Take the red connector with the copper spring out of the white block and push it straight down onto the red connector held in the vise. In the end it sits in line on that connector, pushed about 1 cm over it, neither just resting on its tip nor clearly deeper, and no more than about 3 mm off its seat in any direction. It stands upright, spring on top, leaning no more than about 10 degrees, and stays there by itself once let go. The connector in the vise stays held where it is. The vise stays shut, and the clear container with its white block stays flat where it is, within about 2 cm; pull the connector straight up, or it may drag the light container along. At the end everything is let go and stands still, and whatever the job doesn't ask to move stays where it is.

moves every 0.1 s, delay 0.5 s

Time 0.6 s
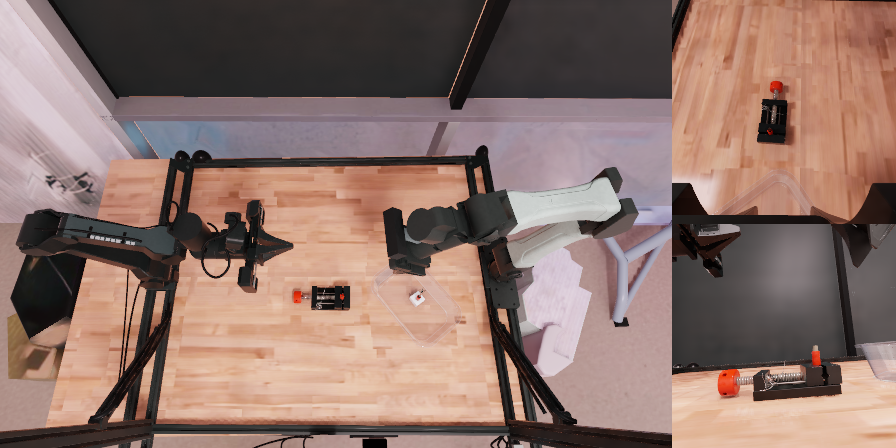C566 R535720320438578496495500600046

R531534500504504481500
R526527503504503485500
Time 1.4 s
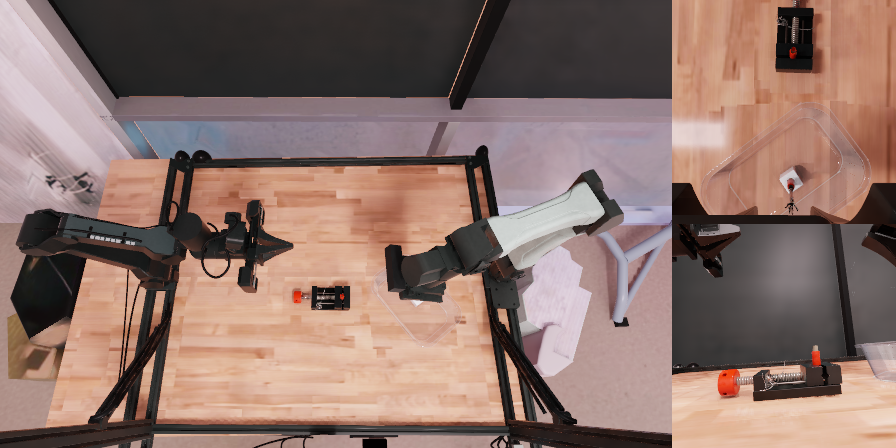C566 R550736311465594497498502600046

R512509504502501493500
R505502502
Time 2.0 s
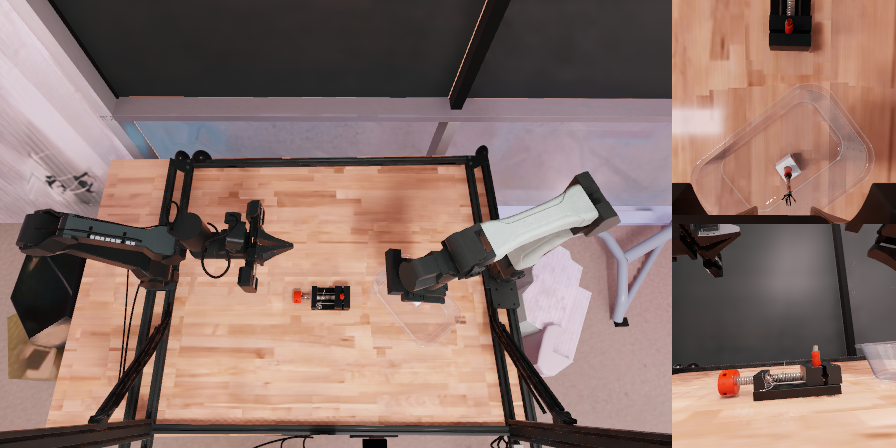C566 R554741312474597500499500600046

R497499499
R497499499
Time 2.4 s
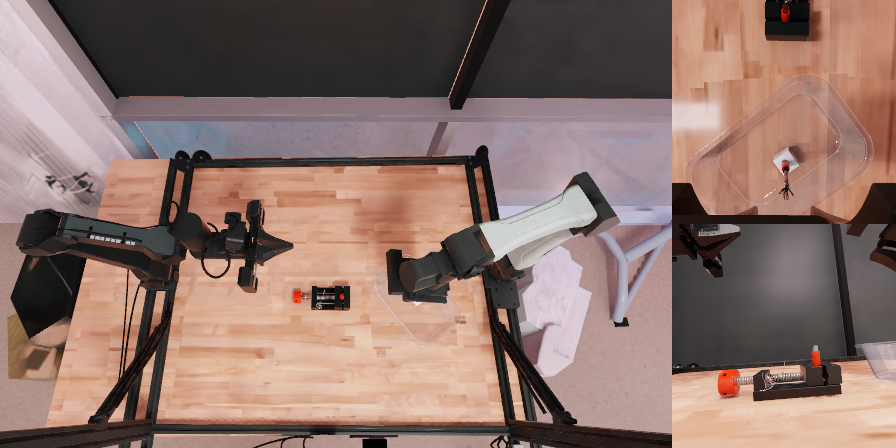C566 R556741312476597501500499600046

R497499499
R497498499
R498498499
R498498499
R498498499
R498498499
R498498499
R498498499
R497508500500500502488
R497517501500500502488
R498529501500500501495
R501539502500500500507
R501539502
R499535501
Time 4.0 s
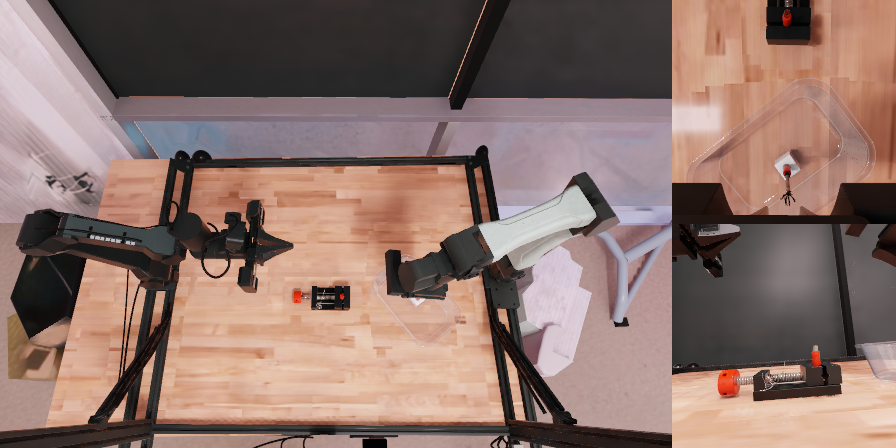C566 R555743312475597500500499600032

R498515501
R500512501
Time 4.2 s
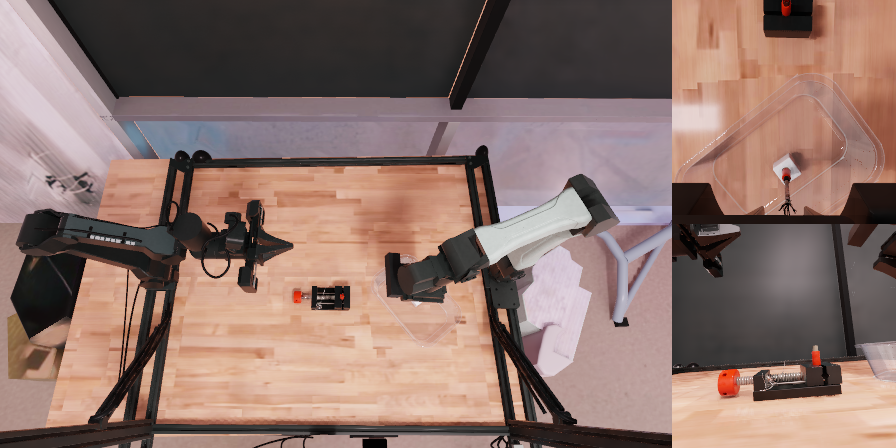C566 R556748312476597501500499600034

R502510502
R504509503
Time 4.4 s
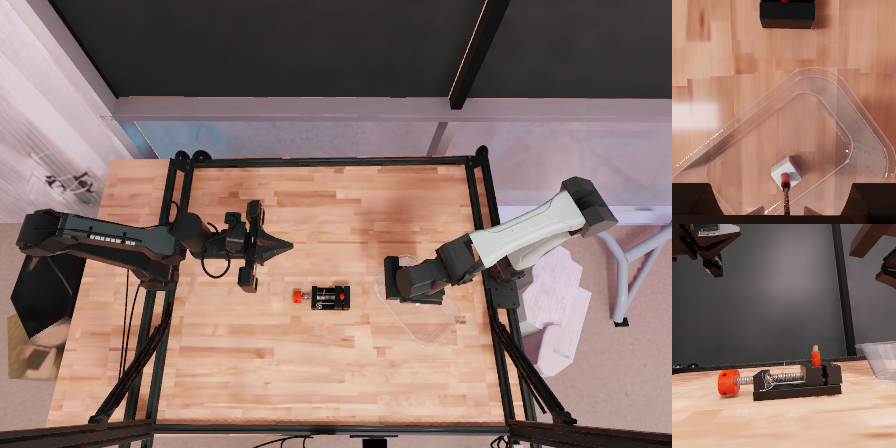C566 R556753312476597501500499600034

R505510503
R506510504
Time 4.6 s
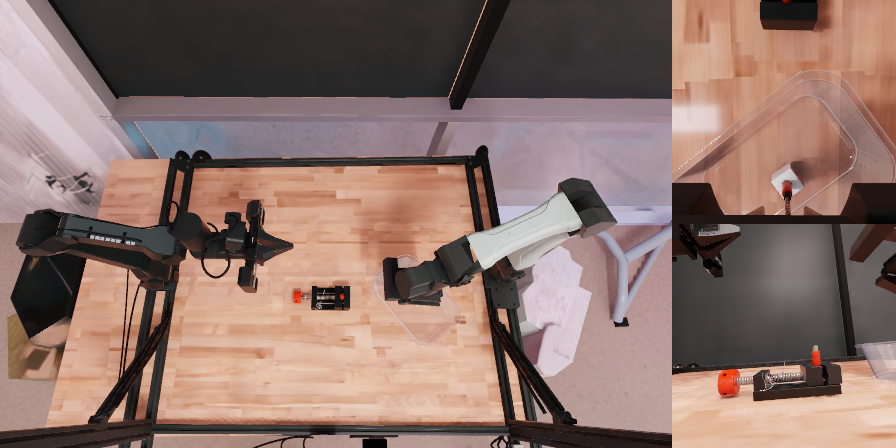C566 R555755312475597500500499600034

R506508503
R503504502
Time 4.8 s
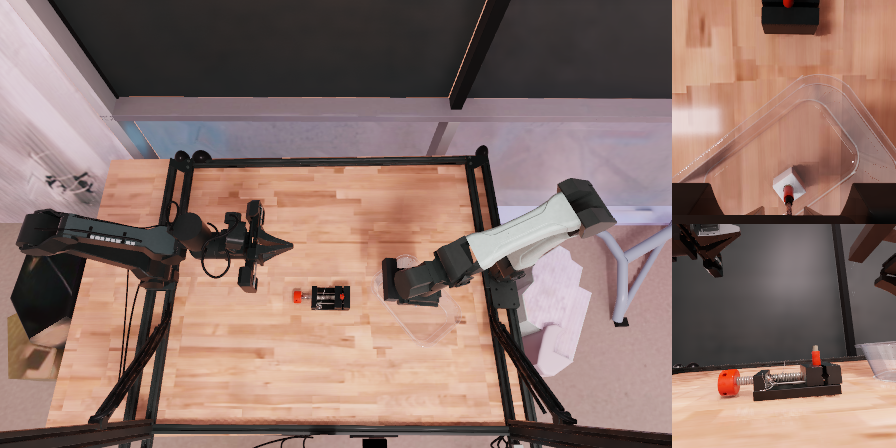C566 R554755311474596500500500600034

hold
hold
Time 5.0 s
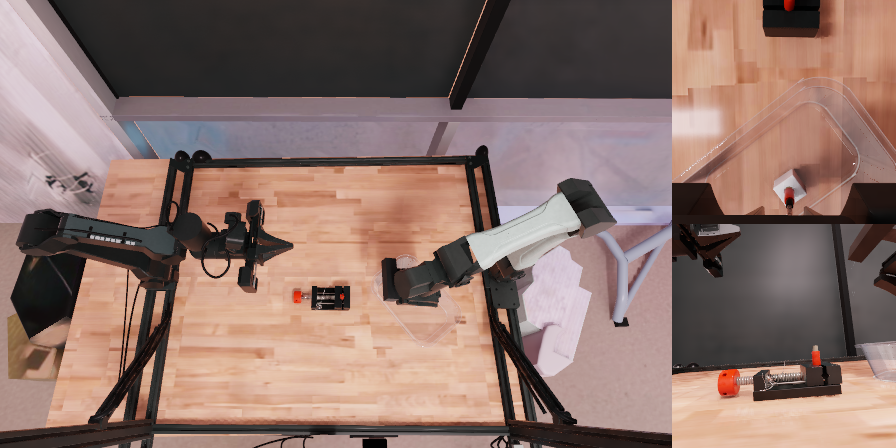C566 R554755311473596500500500600034

hold
hold
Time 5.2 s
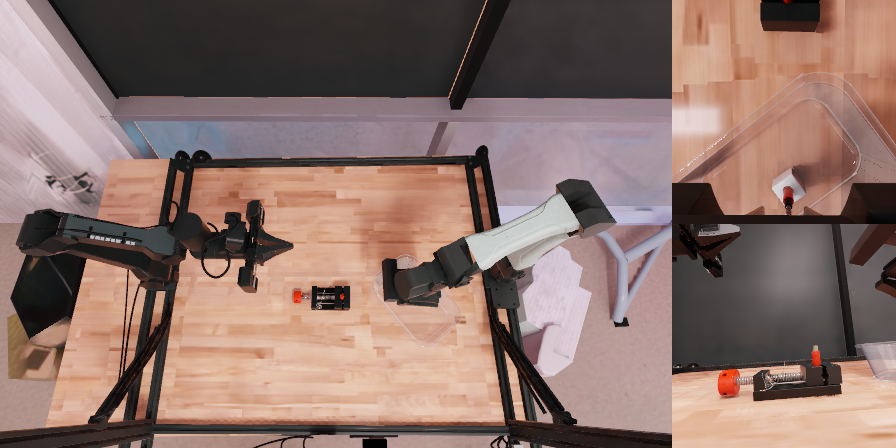C566 R555757312475597500500500600034

hold
R500506501500499499496
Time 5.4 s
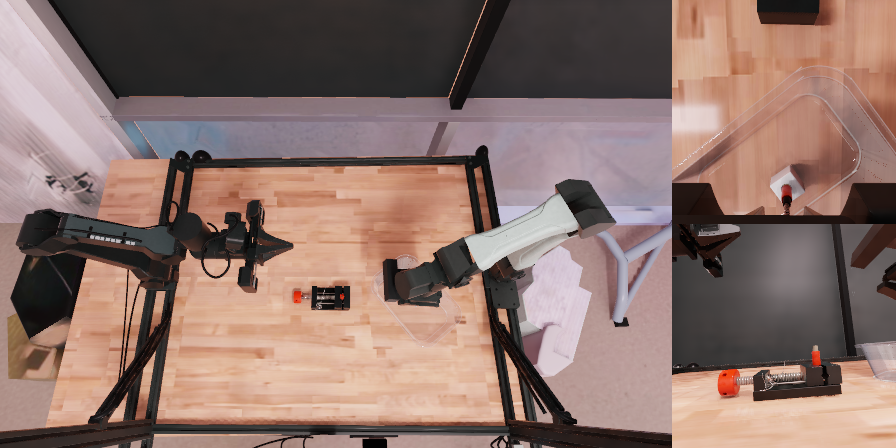C566 R555757312475597501500499600034

R500512502
R500516502
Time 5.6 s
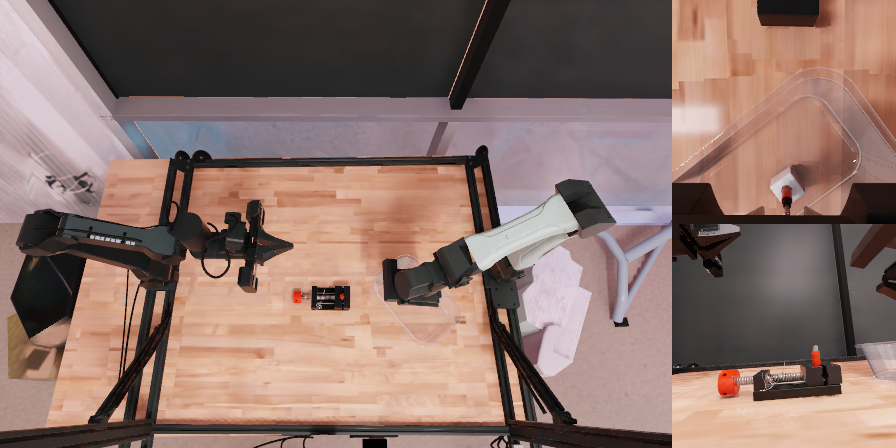C566 R555757312475597501500499600034

R500515501
R497511499
R495507498
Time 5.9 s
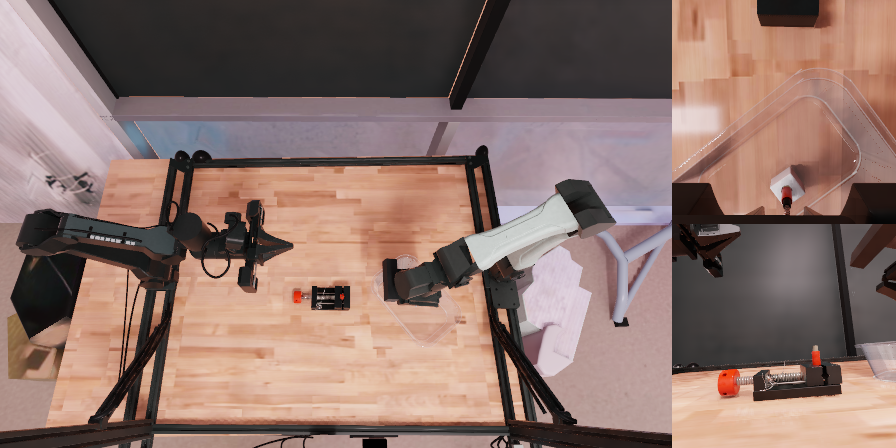C566 R555757312475597501500499600033

R496505498
R497504498
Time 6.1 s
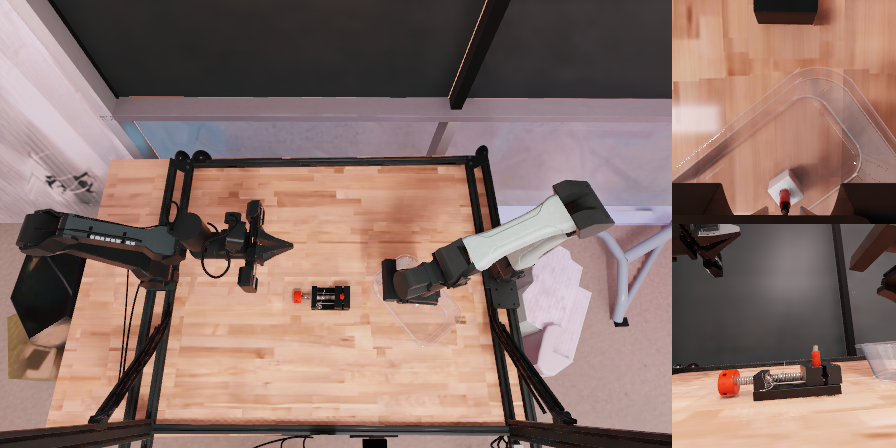C566 R555759313476597501500499600028

R498502499
hold
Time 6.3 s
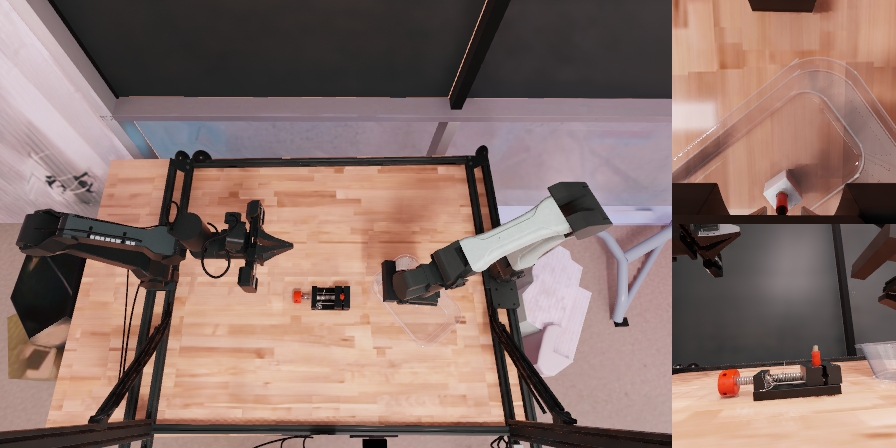C566 R556762313477597502500498600030

hold
hold
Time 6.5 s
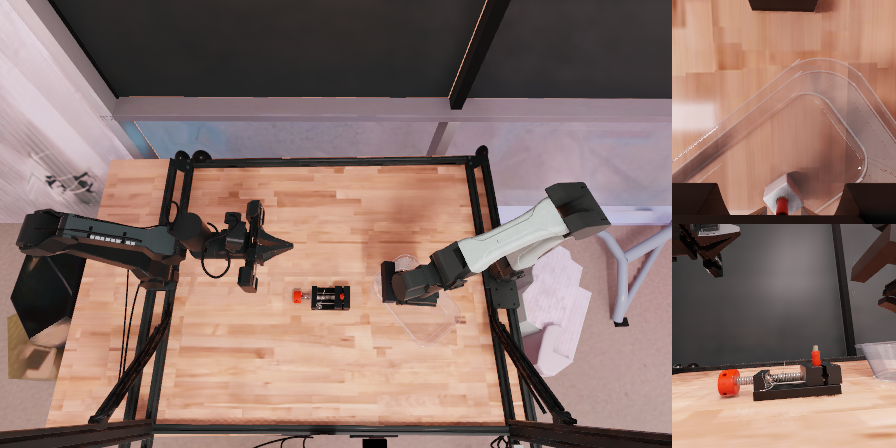C566 R555763313476597501500499600030

hold
R500500499500500500471
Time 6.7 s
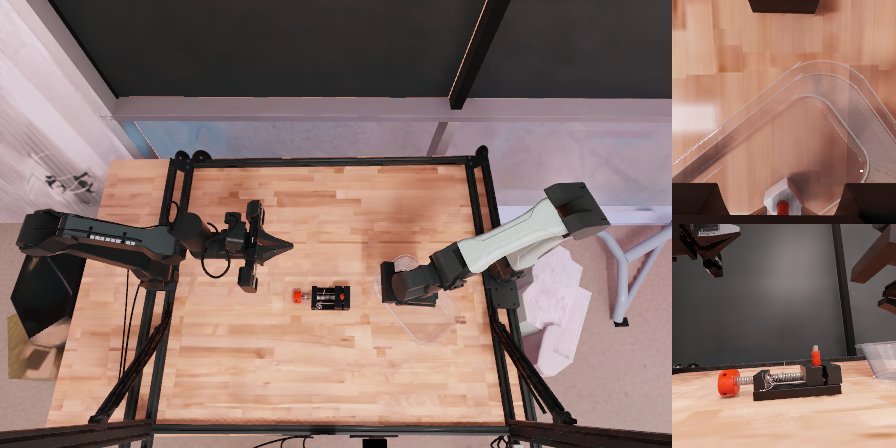C566 R555764313476597501500499600030

R501500499500500500471
R500500499500500500484
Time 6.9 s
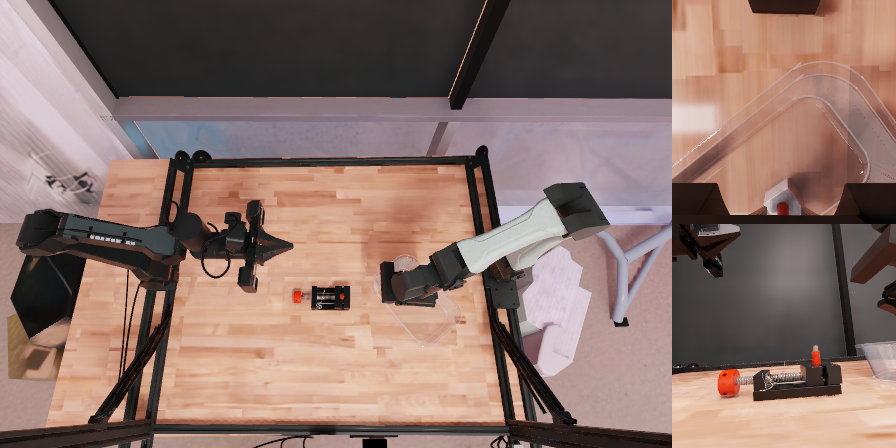C566 R555764313476597501500499600030

R500500500500500500492
R501500500500500500492
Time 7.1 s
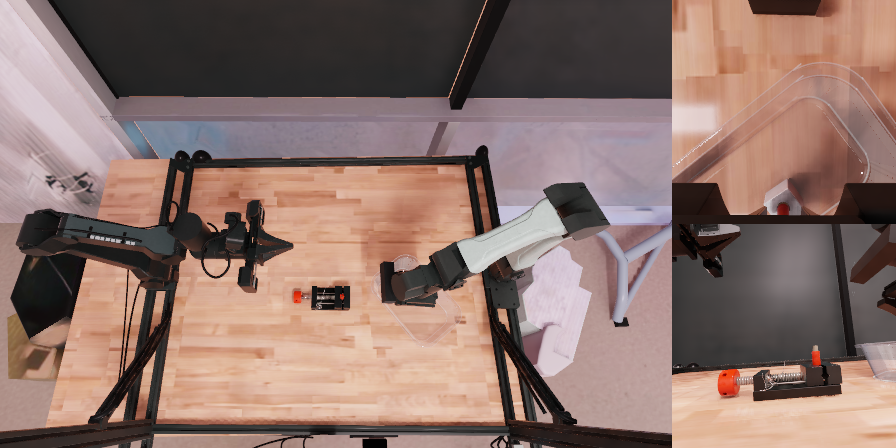C566 R555764313475597501500499600030

R501500500500500500492
hold
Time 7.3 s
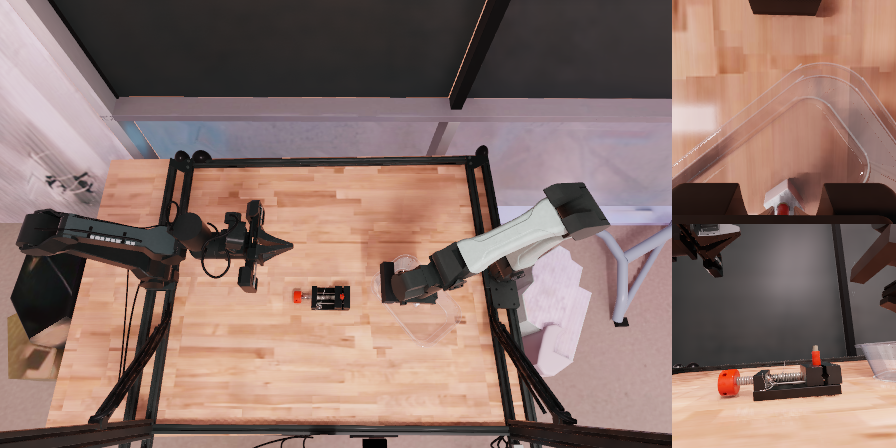C566 R555764313475597501500499600013

hold
hold
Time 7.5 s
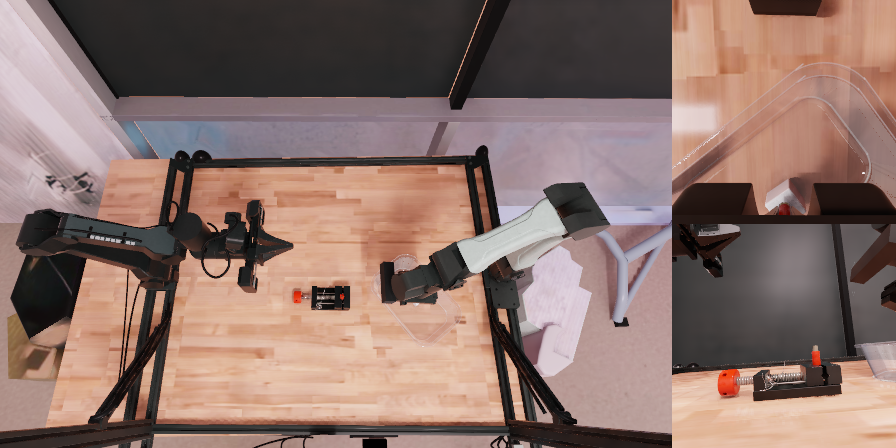C566 R555764313475597501500499600009

hold
R500498500
R500496500
R500491500
R500485500
R499474500
R499463500
R485449499
R473441498
R458448499
R451463501
R451482502502499494500
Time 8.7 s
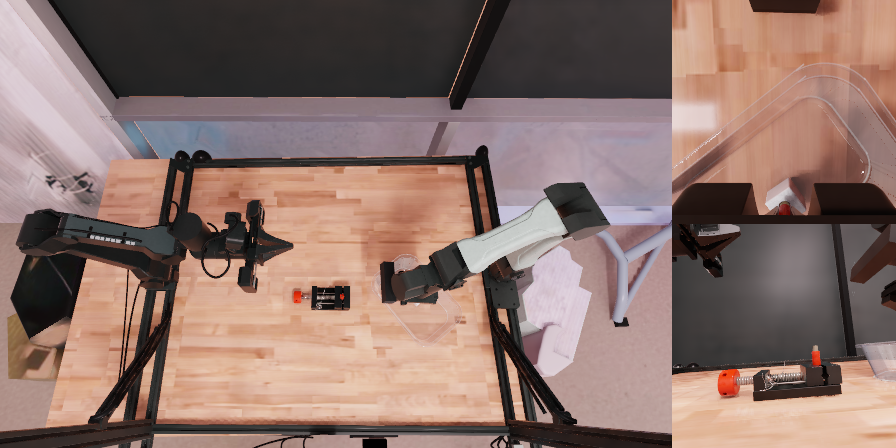C566 R555763313477597501499499600009

R450489502501498494500
R451492500500498495500
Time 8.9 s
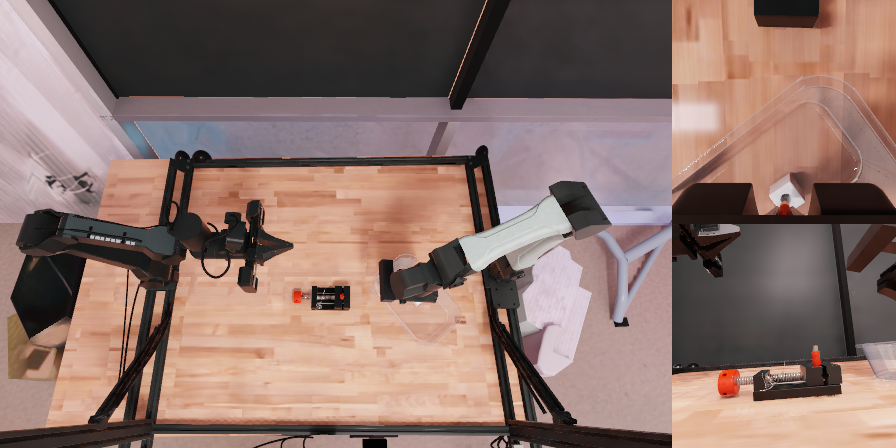C566 R552756312475597501500499600008

R450492499500498497500
R457495499500498497498
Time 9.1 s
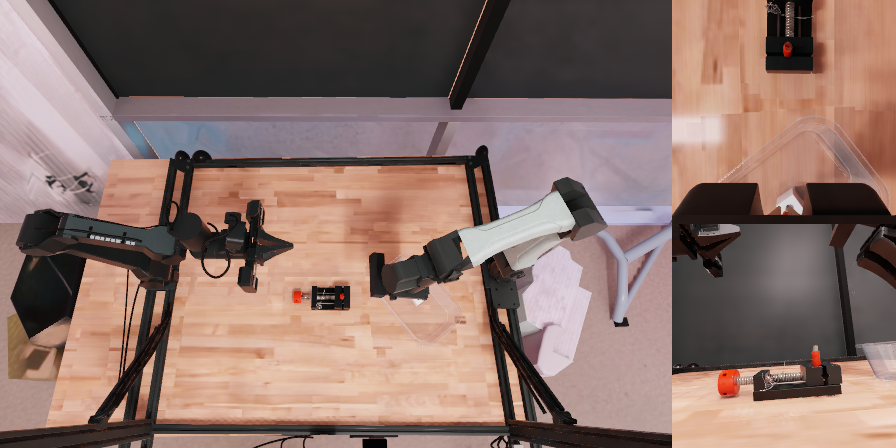C566 R542747311470595500501500600004

R463498499500498497498
R473502500500499496498
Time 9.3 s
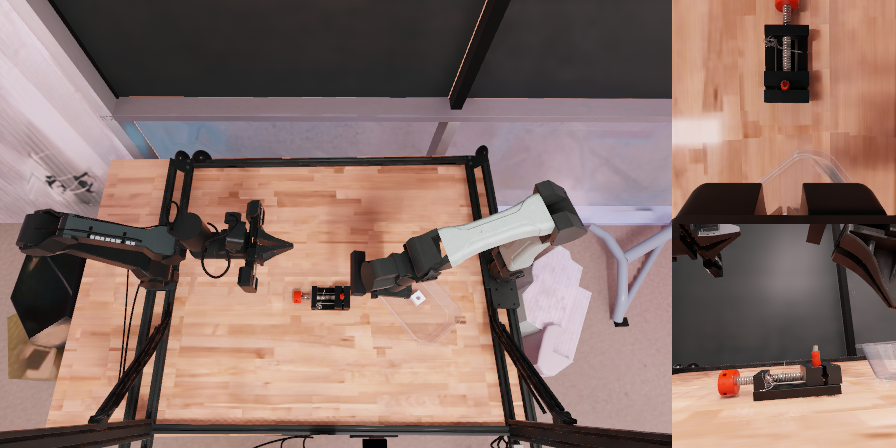C566 R533745312472596501501499600003

R479505501500499496498
R489506502500499496498
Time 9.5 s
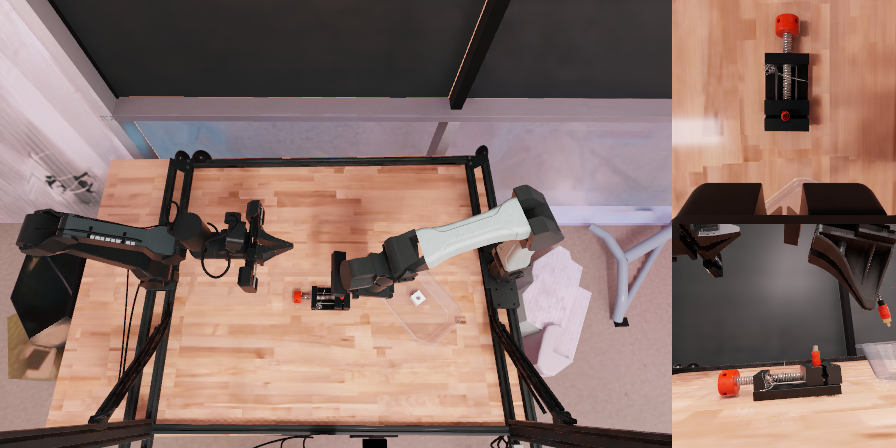C566 R523745312473596501501499600003

R496505502499499497498
hold
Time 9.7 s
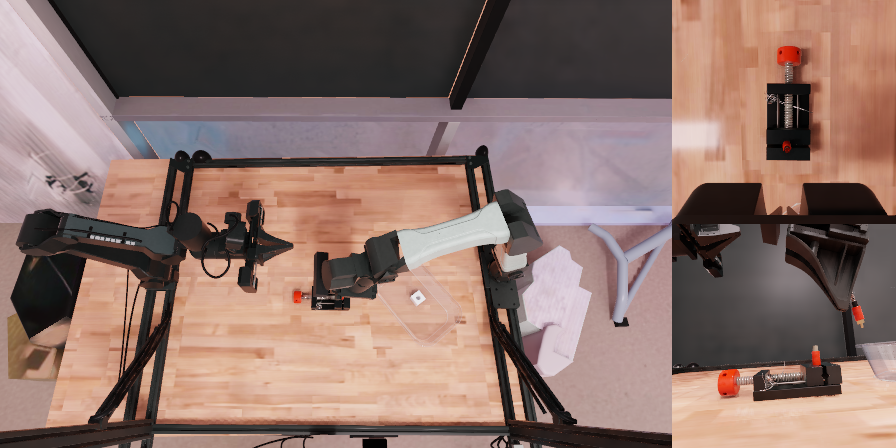C566 R514746311472596501500499600003

R500498501
R500498501
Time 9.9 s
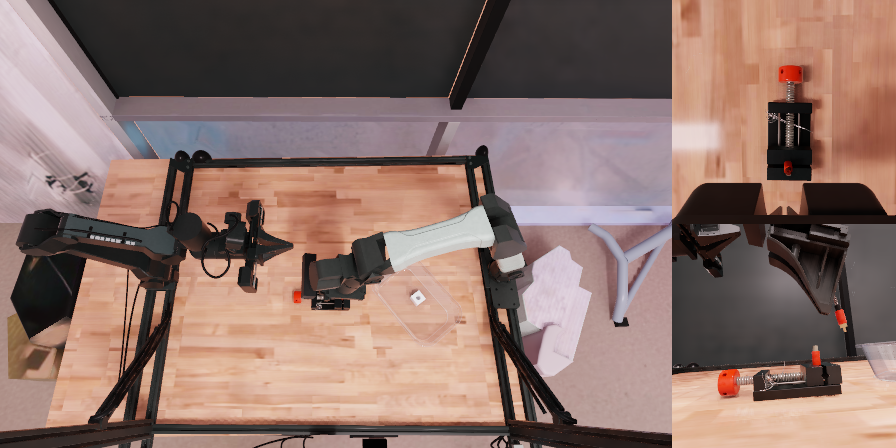C566 R509747311473596502500498600003

R500497501
R500498501
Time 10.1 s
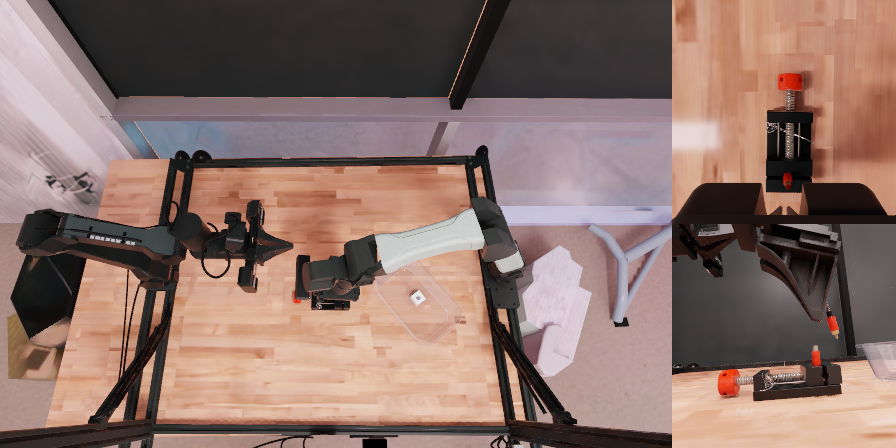C566 R507749311474596502500498600003

R500498501
R500498501
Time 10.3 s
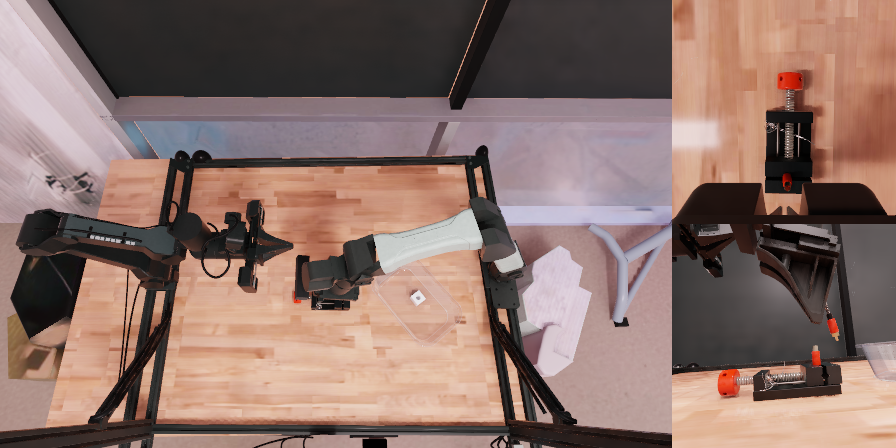C566 R507749312474597502500498600003

R500497500
R500498500
R500498499
hold
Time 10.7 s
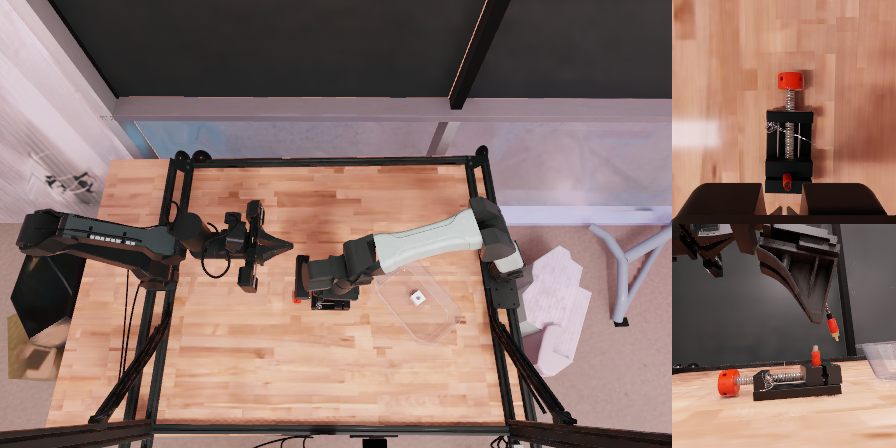C566 R507749312474597501499499600003

hold
hold
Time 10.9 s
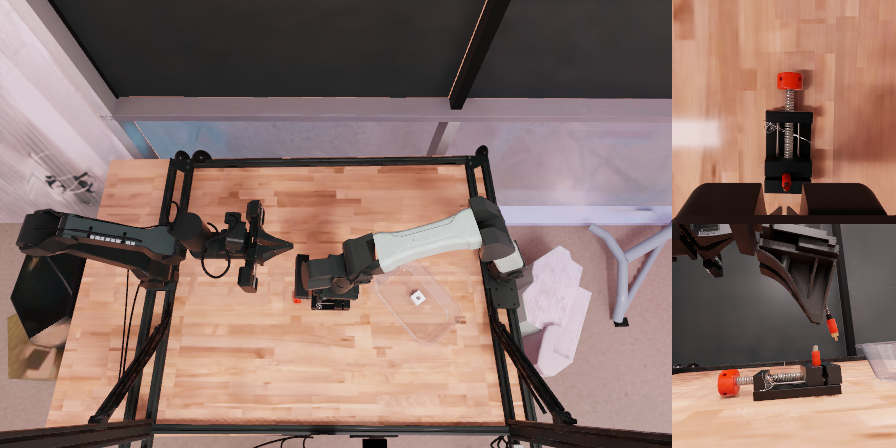C566 R507749312475597501499499600003

hold
hold
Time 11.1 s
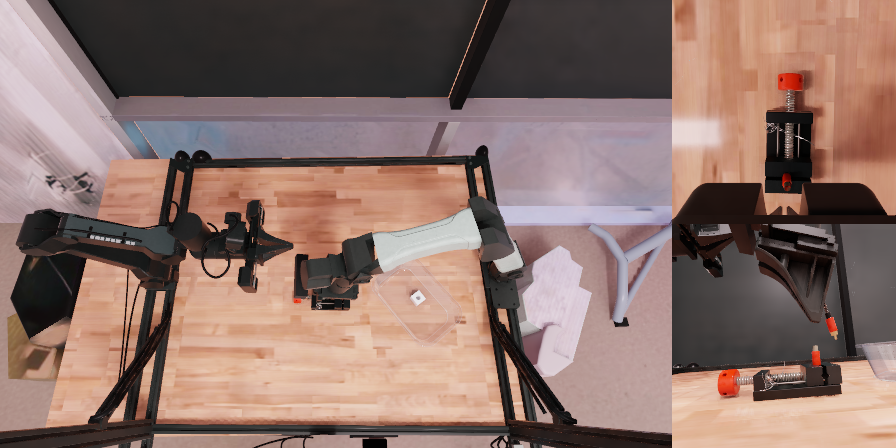C566 R507749312475597500499499600003

hold
R498499500500500502498
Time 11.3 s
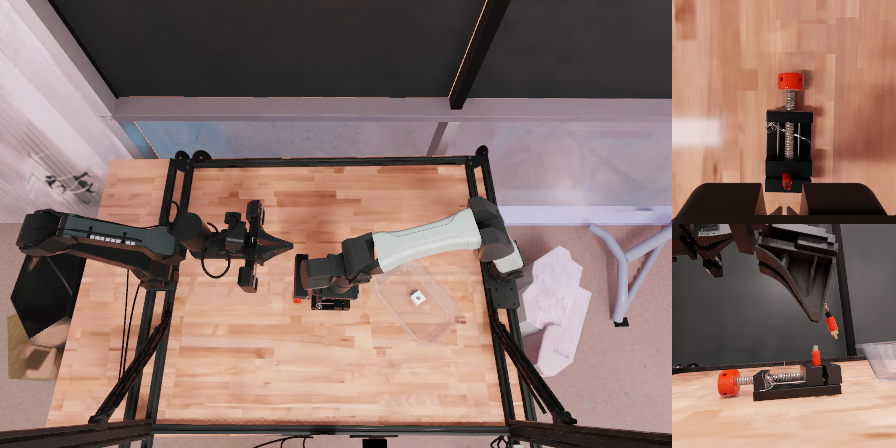C566 R507749312475597500499499600003

R497499500500500504498
R495498500500500508498
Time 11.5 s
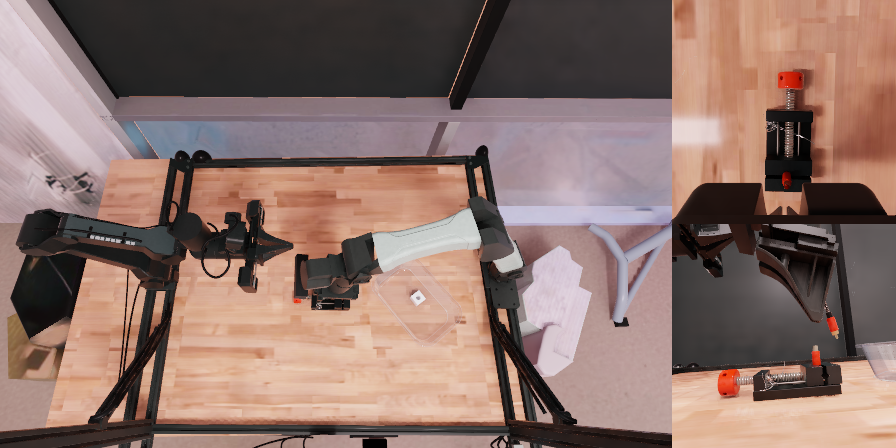C566 R507749312476597500499499600003

R493497500500500511498
R491494500500500514498
R486485500500500517498
R482479499499500520498
R480478499499500520498
R483480500500501517498
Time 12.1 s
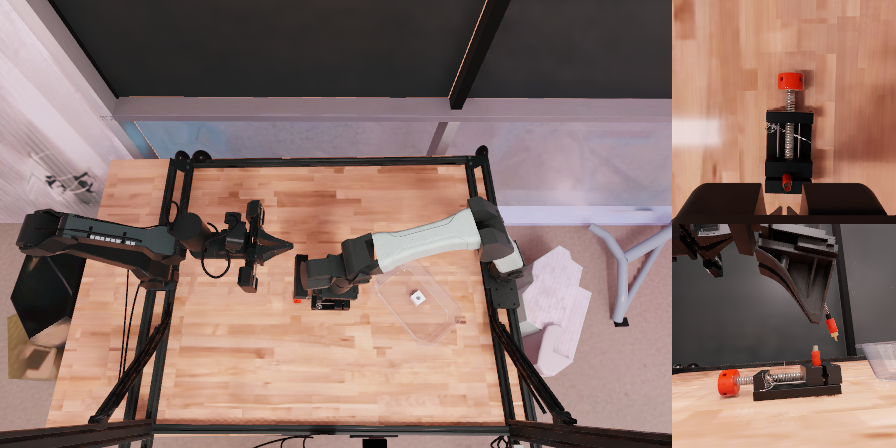C566 R507750312475597500499499600003

R486483501501501515498
R489485502501501512498
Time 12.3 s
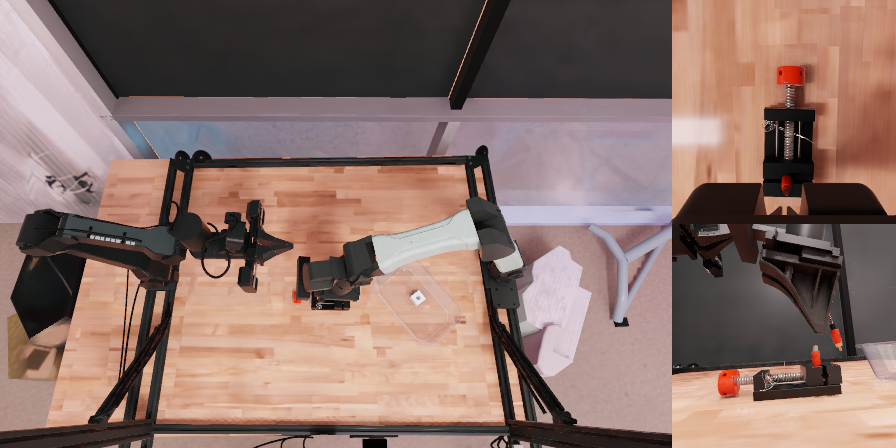C566 R508753312475597500499499600003

R492485503502501511498
R493485503502501510498
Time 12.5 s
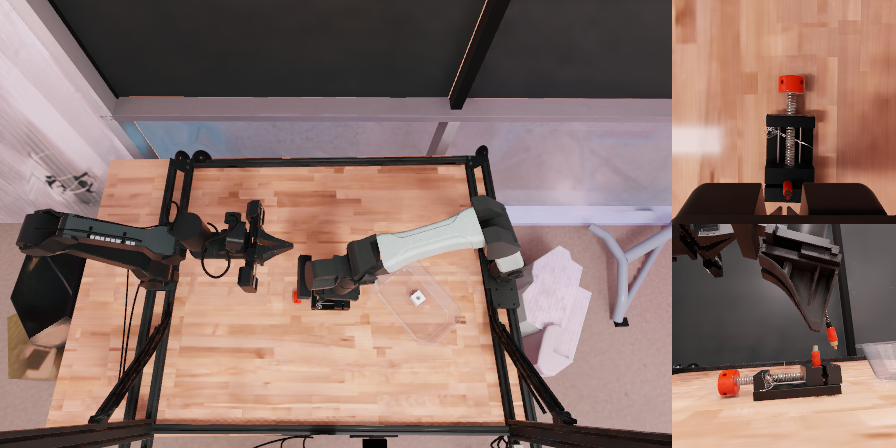C566 R506752312469595499499501600003

R493485504502501510498
R493484504502501509498
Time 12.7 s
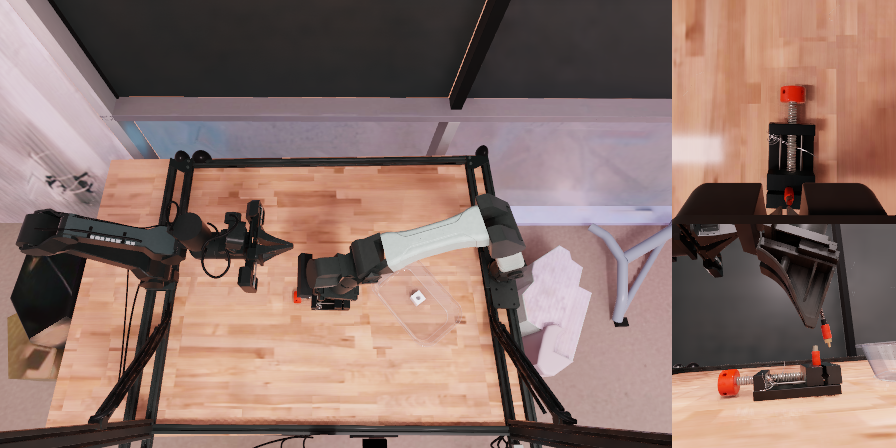C566 R504751311464593498499501600003

R493484503502501509498
R493484503502501509498
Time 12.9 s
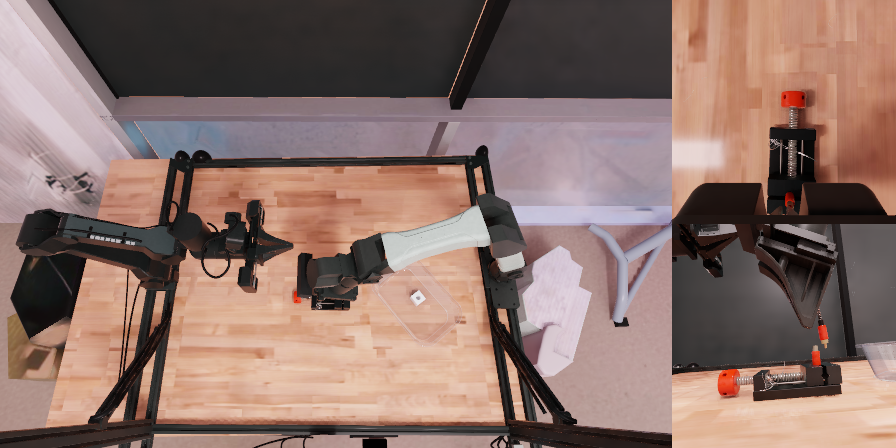C566 R503751311462593498499502600003

R494489502501501507498
R498497500
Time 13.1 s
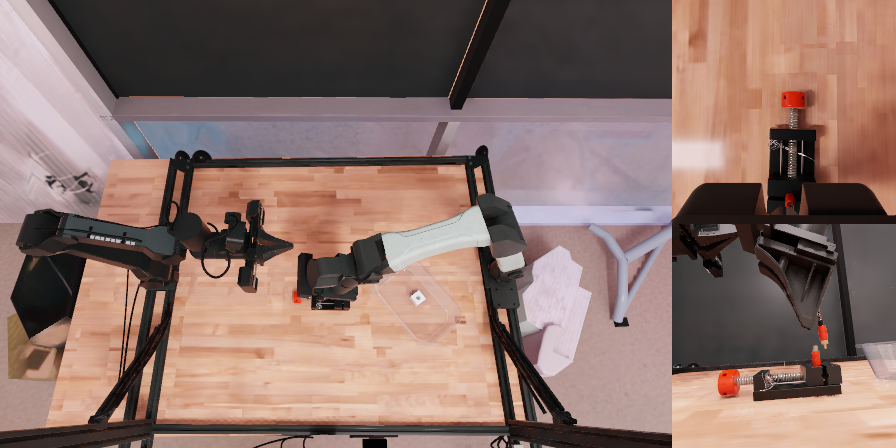C566 R503751311462593498499502600003

R502504499
R504507499501499497498
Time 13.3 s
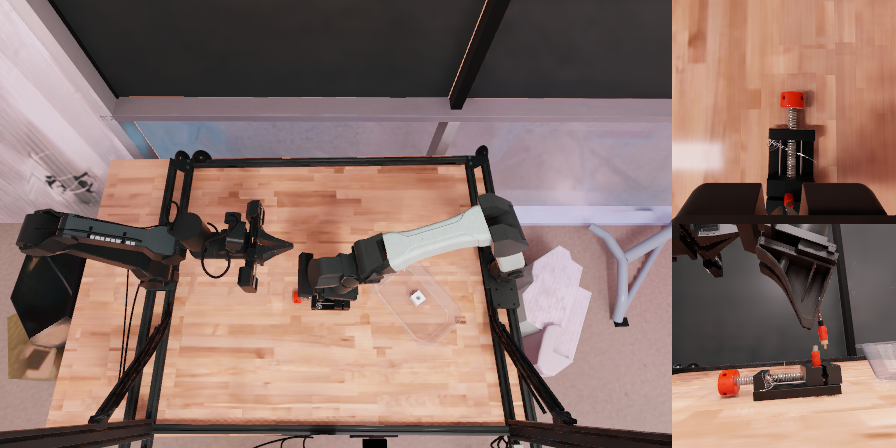C566 R503750312461592499499501600003

R505507499500499497498
R504505499500499497498
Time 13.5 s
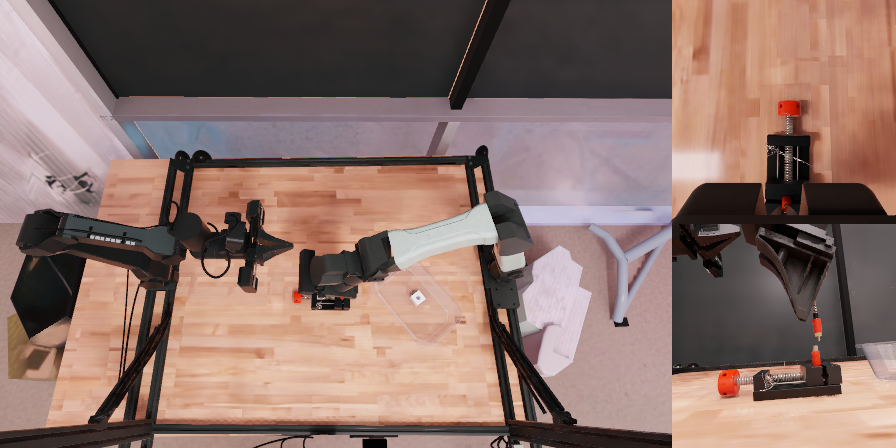C566 R502747312455589500500500600003

R504505500500500497498
R503505500
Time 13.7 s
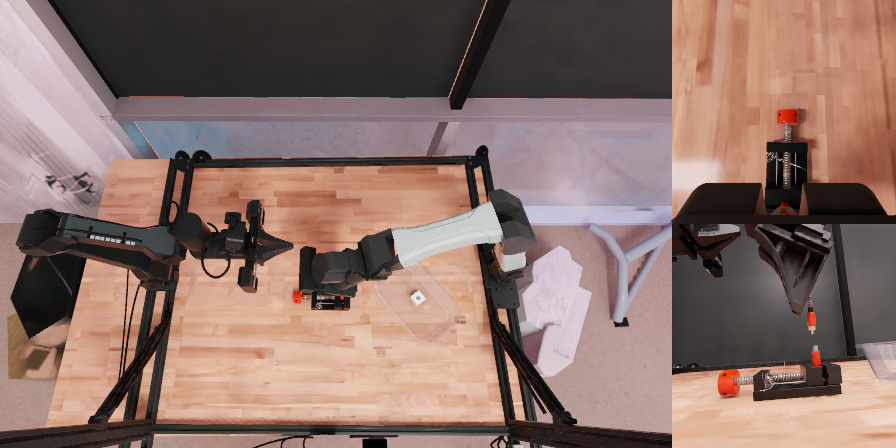C566 R501745312452588500500500600003

R503504500
R503504500
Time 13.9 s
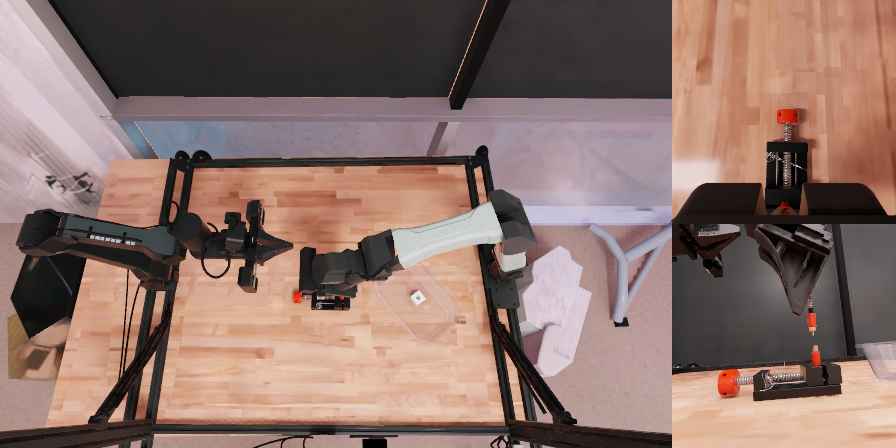C566 R501746312452588500500500600003

R503504500
R503504500
R502504500
R502504499
R501503499
R500502499
hold
